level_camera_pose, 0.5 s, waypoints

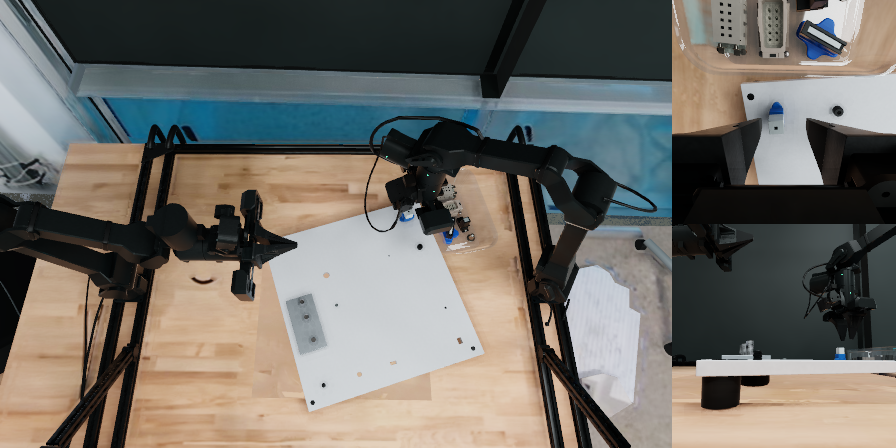R 189 931 472, 1 100 0, 23 0 -97, 40. Camera 1030, 0 91 42, 100 0 0
R547733368501600500523500403040

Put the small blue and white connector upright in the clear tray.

R543735369502600500528500404040
